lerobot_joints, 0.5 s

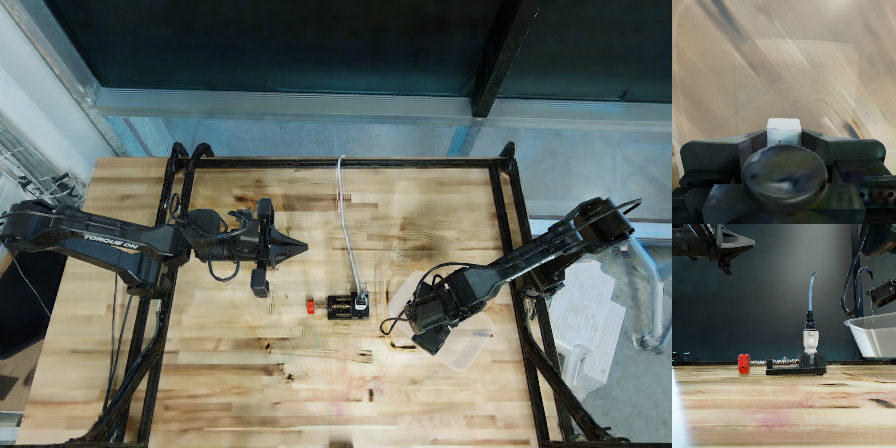R joints 21 92 53 -51 0 59, 237 93 50, 0 0 -100, 62 79 0, 28. Camera 484 327 1049, -1 -44 -90, -100 0 1
{"j1.pos": 21.4, "j2.pos": 91.6, "j3.pos": 52.8, "j4.pos": -51.1, "j5.pos": 0.4, "j6.pos": 59.5, "grip.pos": 36}

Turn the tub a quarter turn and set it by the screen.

{"j1.pos": 36.0, "j2.pos": 97.8, "j3.pos": 59.6, "j4.pos": -52.2, "j5.pos": 0.2, "j6.pos": 59.0, "grip.pos": 0}
